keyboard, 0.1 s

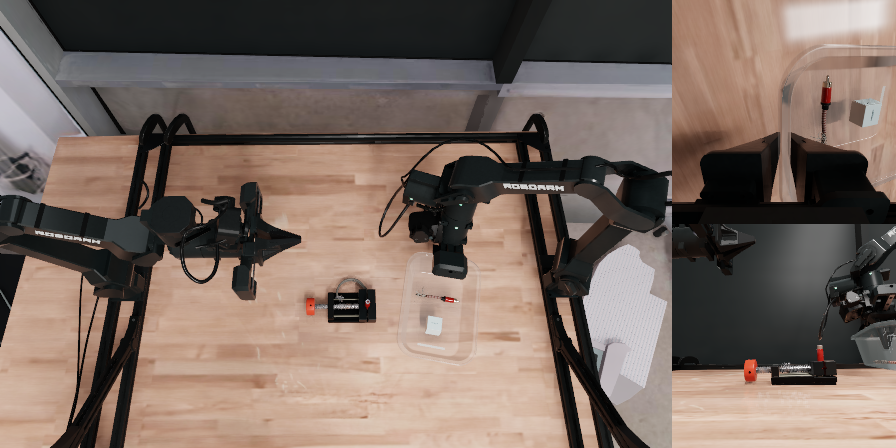R 219 944 339, -6 93 -36, -17 -37 -91, 6. Camera 1012, 0 91 41, 100 0 0

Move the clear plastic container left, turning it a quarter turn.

> d5 r1 s11 e4 x6
